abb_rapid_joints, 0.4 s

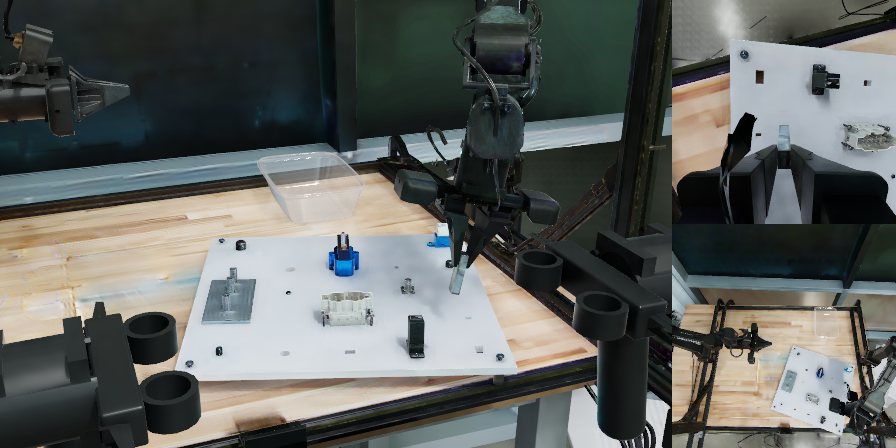R joints 60 98 73 -56 10 164, 194 281 119, 22 5 -98, 95 -25 20, 10. Camera 629 1070 532, -31 -87 -38, -94 33 -1
MoveAbsJ [60.0,97.6,72.8,-56.5,9.5,163.7], vmax, fine, tool0;
g_MoveTo 9.9;

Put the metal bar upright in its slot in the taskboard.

MoveAbsJ [63.8,104.3,78.2,-55.2,11.0,169.0], vmax, fine, tool0;
g_MoveTo 0.0;
